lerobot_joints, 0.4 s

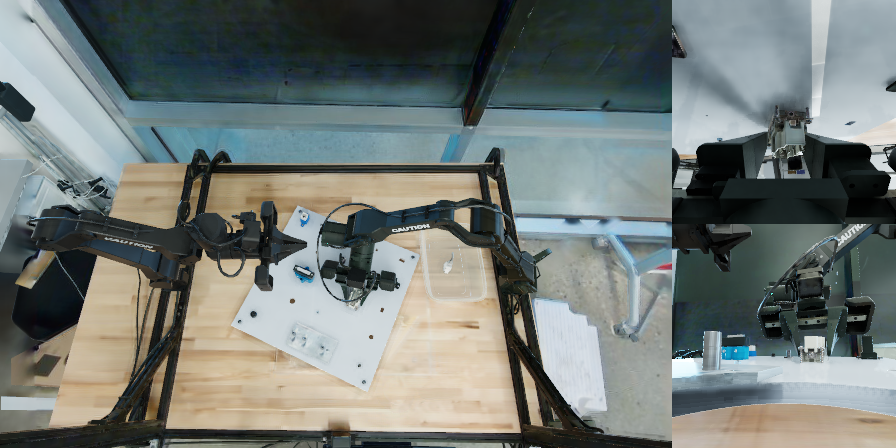R joints -9 126 90 -52 -45 -86, 426 58 48, 12 70 -70, -98 20 3, 35. Camera 454 298 1027, 2 -42 -91, -100 -2 -2
{"j1.pos": -8.7, "j2.pos": 126.1, "j3.pos": 89.6, "j4.pos": -52.2, "j5.pos": -45.3, "j6.pos": -85.9, "grip.pos": 43}

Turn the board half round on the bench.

{"j1.pos": -10.4, "j2.pos": 128.6, "j3.pos": 93.8, "j4.pos": -72.6, "j5.pos": -42.9, "j6.pos": -113.5, "grip.pos": 0}
